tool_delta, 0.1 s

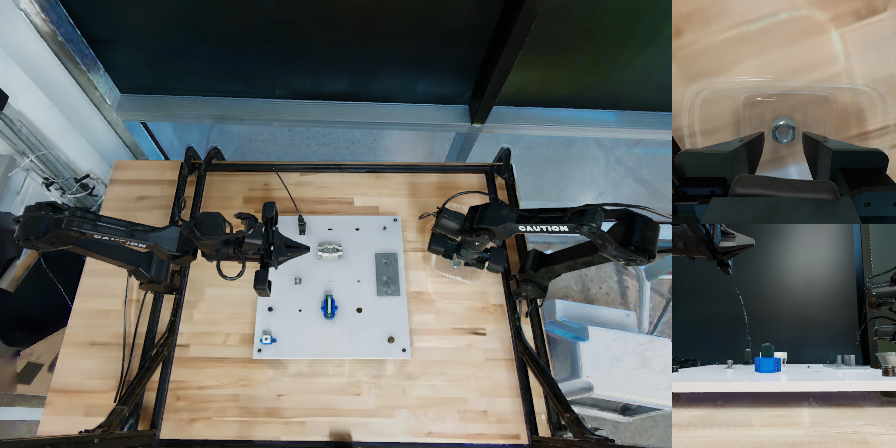R 320 1016 367, -1 100 0, -94 -1 33, 36. Camera 1050, 0 91 42, 100 0 0

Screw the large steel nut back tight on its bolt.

R500500507500499500501
